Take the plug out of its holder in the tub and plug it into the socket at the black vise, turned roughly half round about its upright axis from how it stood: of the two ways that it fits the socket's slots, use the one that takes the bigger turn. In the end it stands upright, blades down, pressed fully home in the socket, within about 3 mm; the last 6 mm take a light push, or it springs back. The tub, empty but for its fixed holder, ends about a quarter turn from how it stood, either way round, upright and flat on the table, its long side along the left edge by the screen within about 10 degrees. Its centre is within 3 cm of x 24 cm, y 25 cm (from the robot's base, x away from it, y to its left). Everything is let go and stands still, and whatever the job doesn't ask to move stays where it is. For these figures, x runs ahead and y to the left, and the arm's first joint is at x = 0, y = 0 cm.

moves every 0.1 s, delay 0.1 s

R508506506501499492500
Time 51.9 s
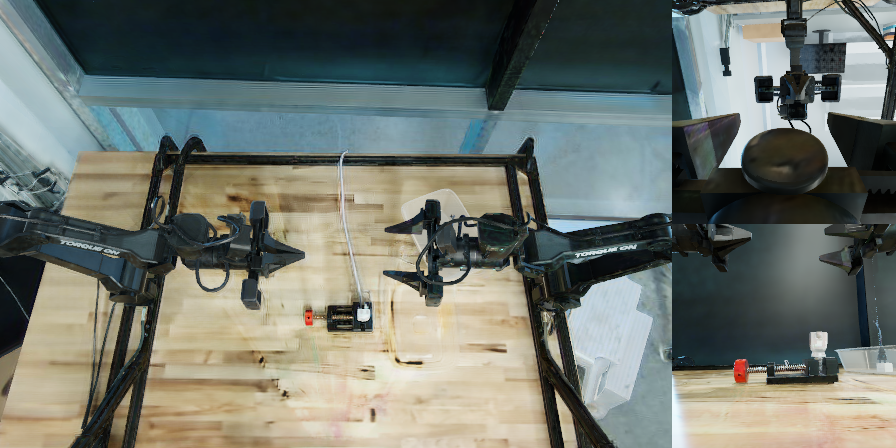C565 R520693327401511508492497400080

R515512512501498484500
R520516515501497479491
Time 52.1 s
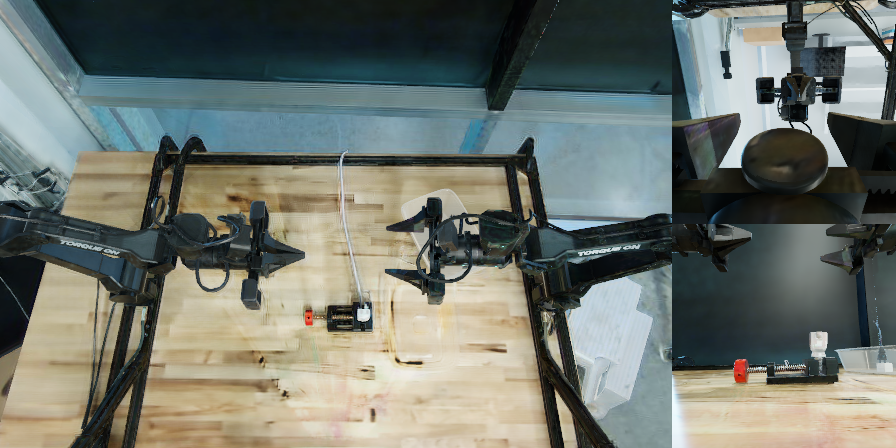C565 R523696330403521507493498400080

R521515515501497480491
R521515515501497480490
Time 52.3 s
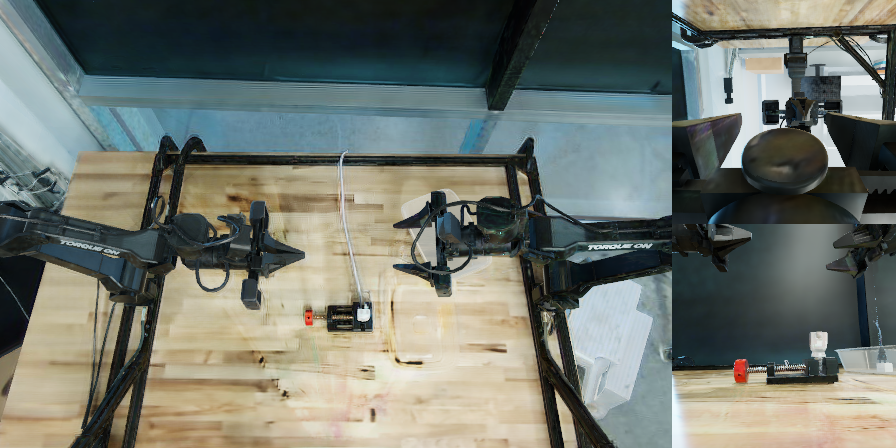C565 R527698333406535505495499400072

R520516515502497480494
R521515516502497480492
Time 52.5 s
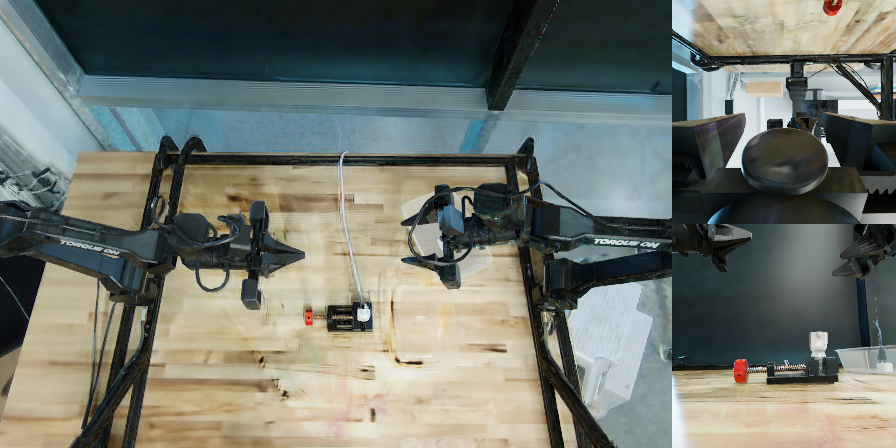C565 R530701335410544504496500400069

R521515516501497479495
R521514515501497479492
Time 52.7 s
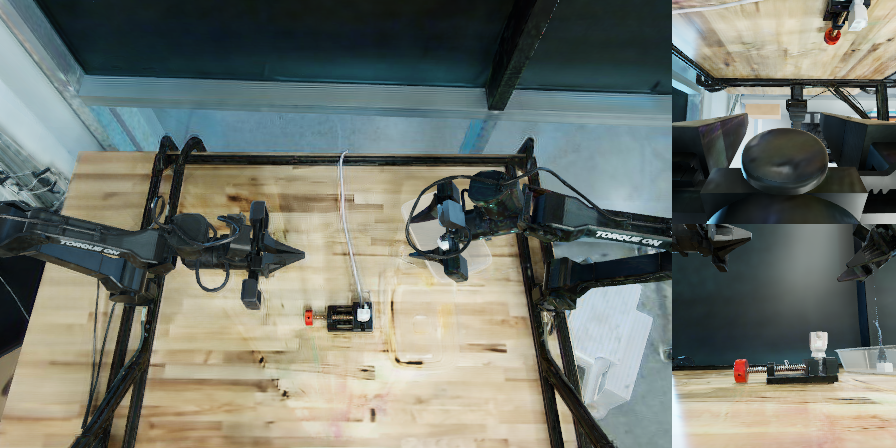C565 R535704339420559502499502400063

R520515515502497480494
R521516515502497480492
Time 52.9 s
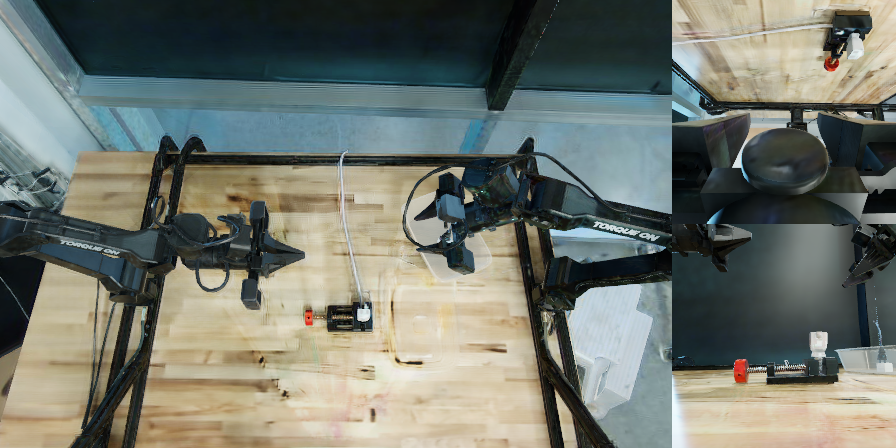C565 R540707342429570501501503400058

R521516516501498479495
R521515516501497479492
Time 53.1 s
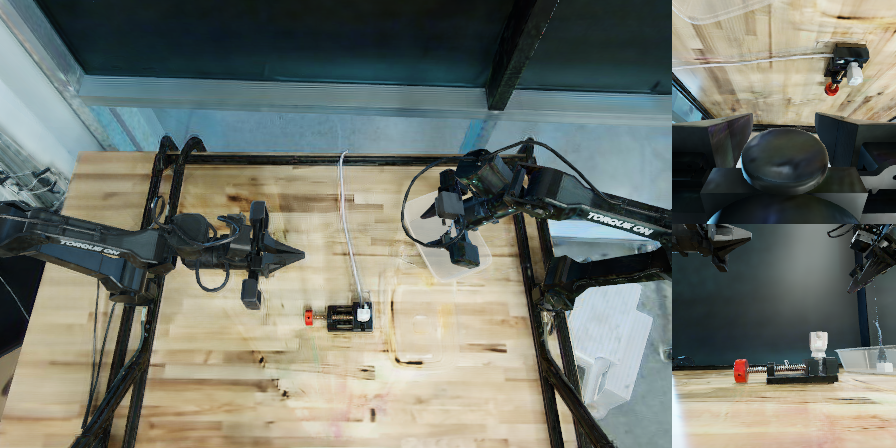C565 R544710345439579500503503400054

R522515516502497479494
R522515516502497479492
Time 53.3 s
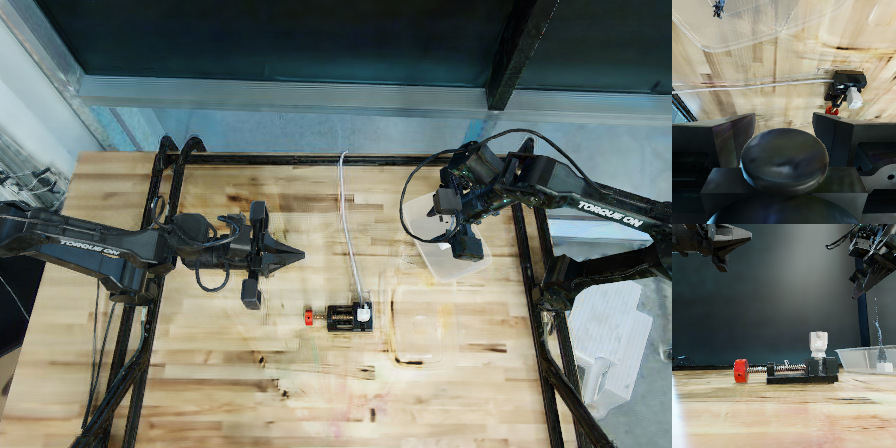C565 R548713349451587499506503400050

R522515516501497479495
R513508510501498488500
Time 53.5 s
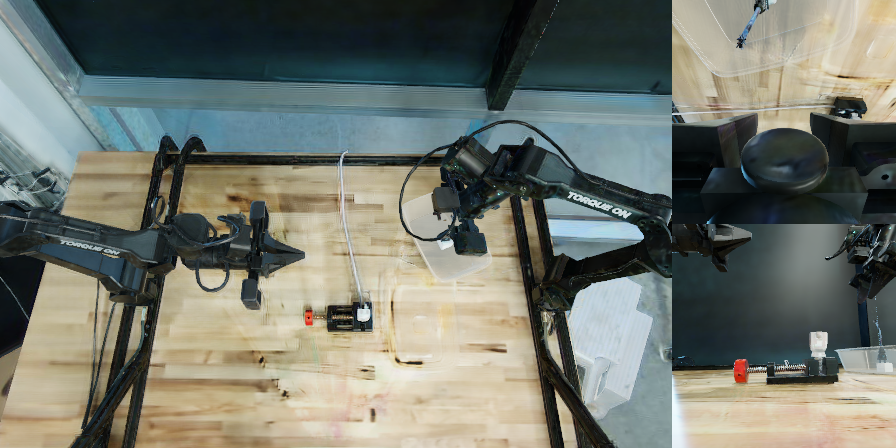C565 R553716352465594499508502400045

R511508508501499490494
R512509509501499488494
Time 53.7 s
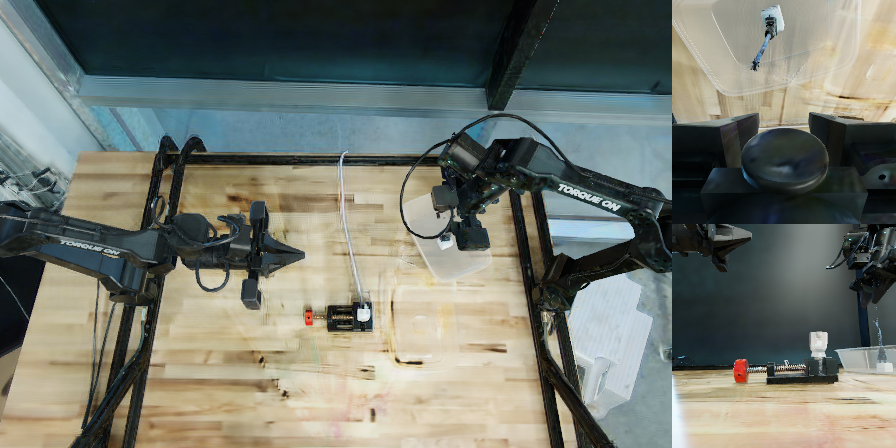C565 R554718353470595499510502400043

R513509510501498487500
R507505506501499493500
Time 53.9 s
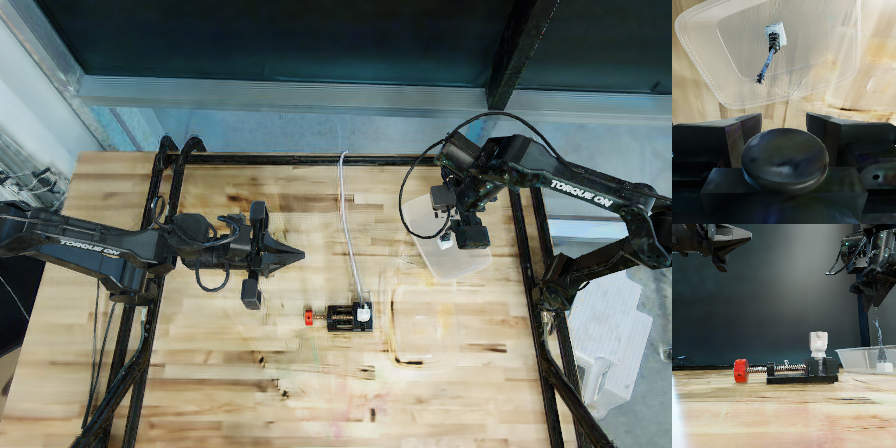C565 R557720355480598500511502401040

R506504504500499494495
R507505504500499493495
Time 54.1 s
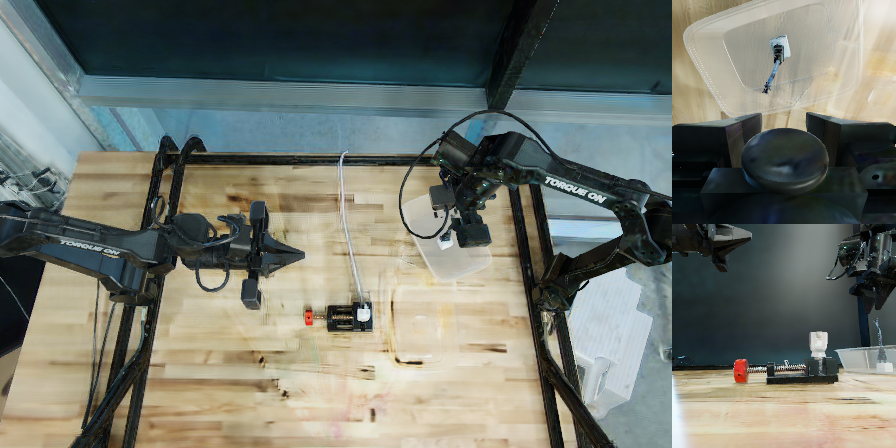C565 R558720356483598499511501401038

R507505505500499493500
R505503505501499495500
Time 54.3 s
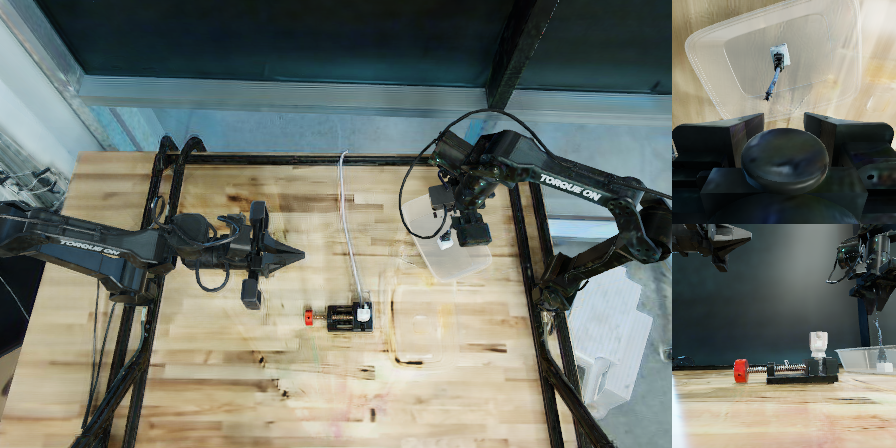C565 R560721357488599500512501401036

R504502504501500496500
R505503503500500496500
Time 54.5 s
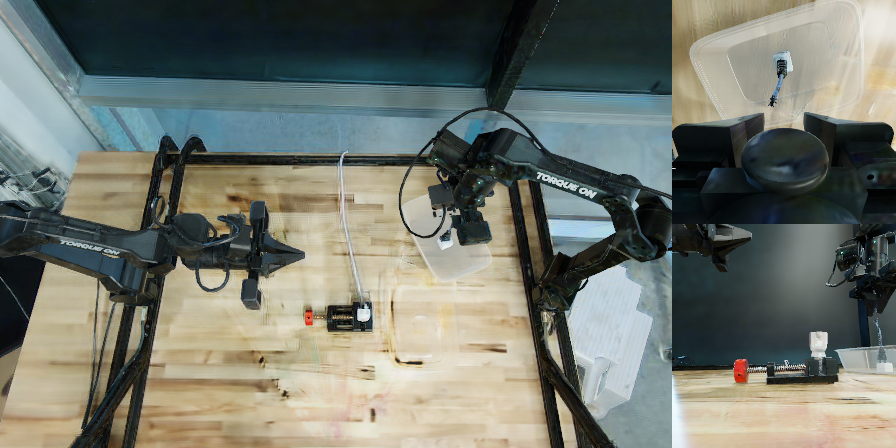C565 R561722358491600500512501401036

R505504503500499496500
R504503504500499496500
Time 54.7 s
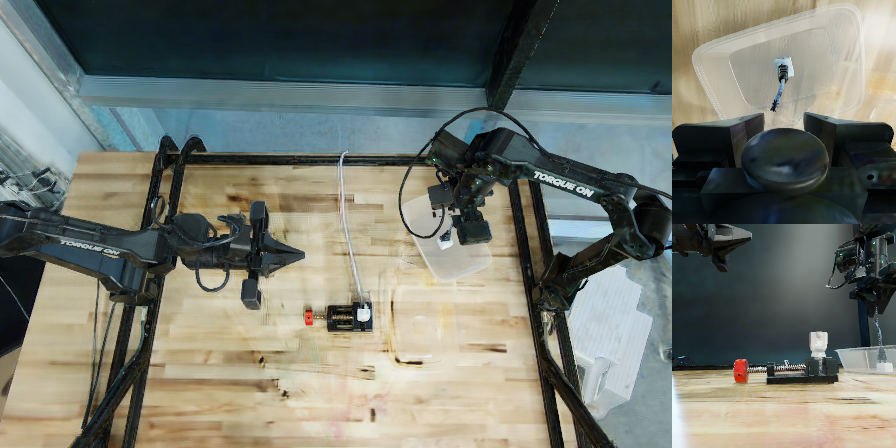C565 R562723358494600499513500401036

R503501503
hold
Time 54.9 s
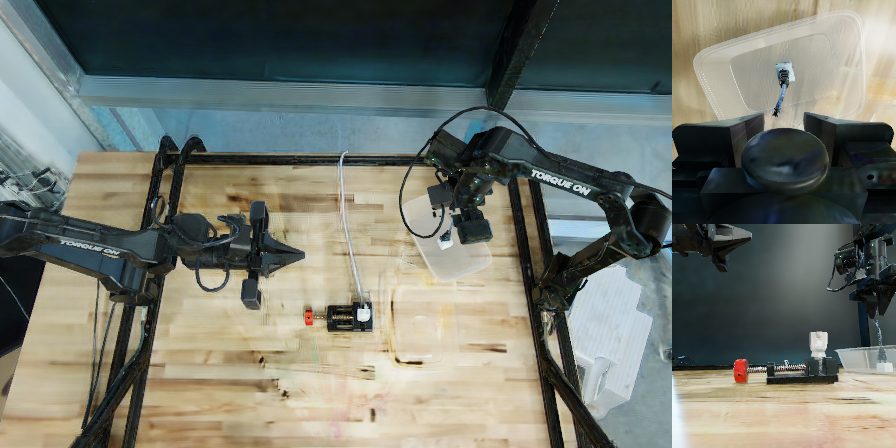C565 R562723359496600500513500401036

hold
hold
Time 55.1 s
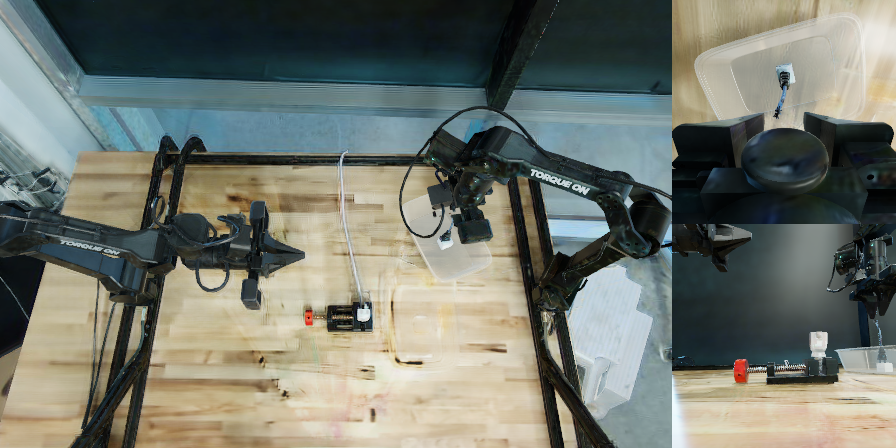C565 R562723359496600500513500401036

hold
R501511499
R501522498500501499500
R501530498500501499493
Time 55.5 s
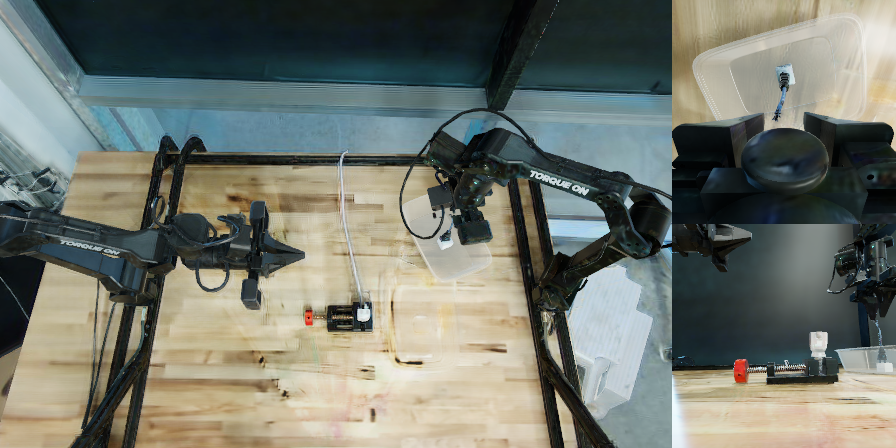C565 R563727358496600499513500401036

R501530499500500499493
R500526500500500499495
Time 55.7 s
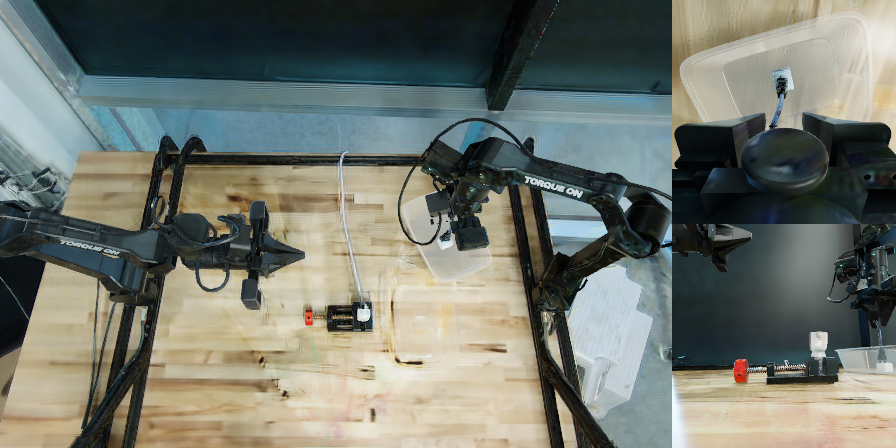C565 R563731358497600499513500401032

R500514500
R500512500500500500494
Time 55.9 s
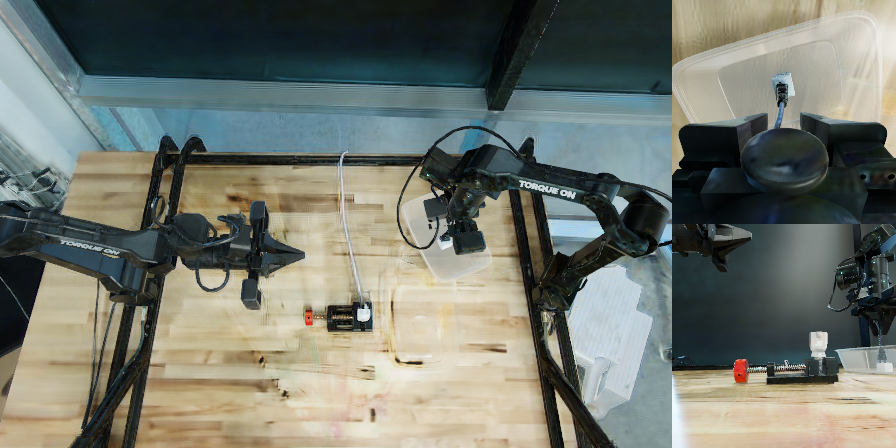C565 R563736358497600499513500401029

R500513500500500500494
R501514500
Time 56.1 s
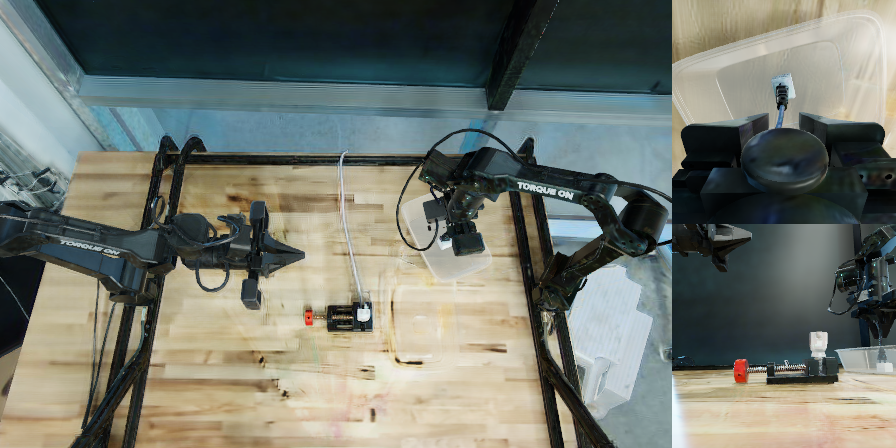C565 R563739358497600499513500401024

R501511500
R500507500
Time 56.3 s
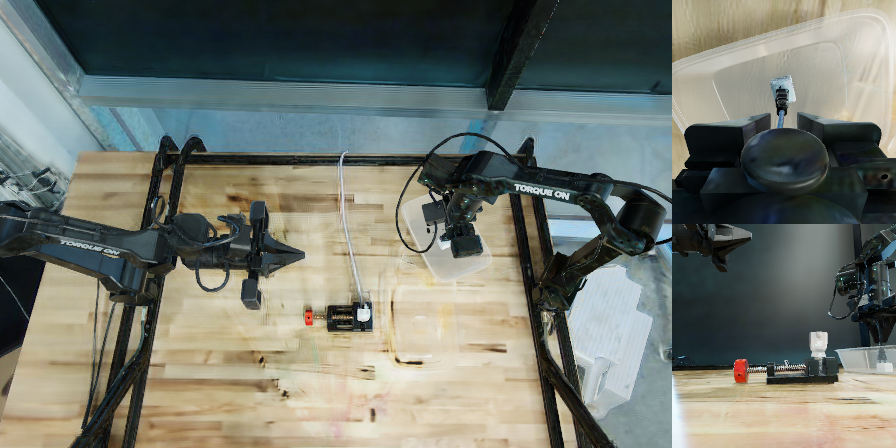C565 R563741358497600499513500401024

R500506499
R500506499
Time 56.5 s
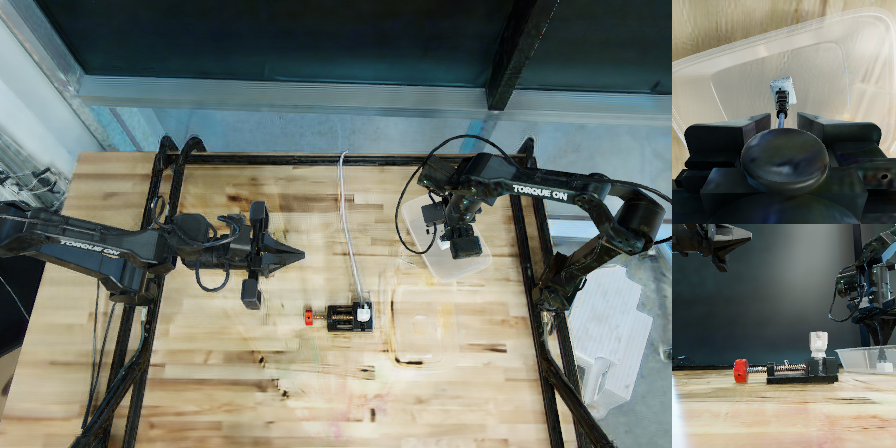C565 R563742358497600499513500401024

R501507499
R500506500
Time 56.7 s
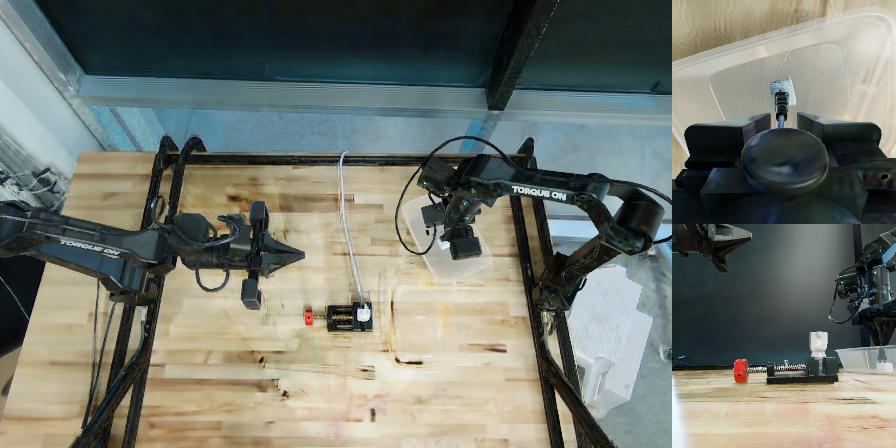C565 R563743358497600499513500401024

R500507500
R500504500
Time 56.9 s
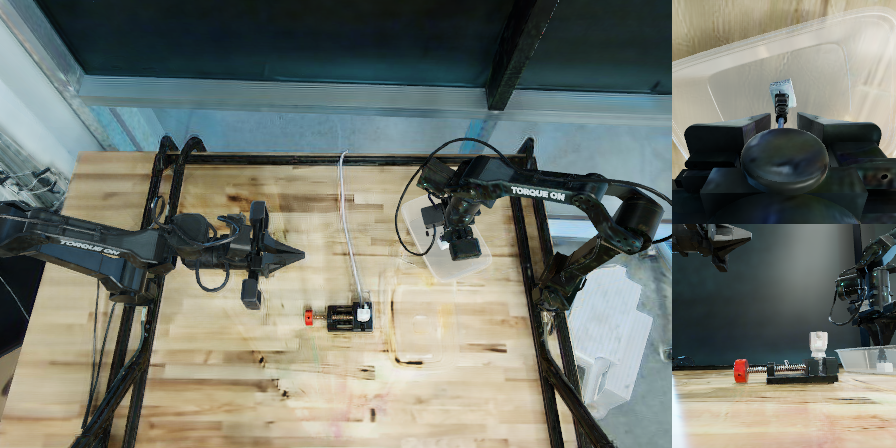C565 R563744358497600499513500401024

R500502500500500500476
R501501500500500500476
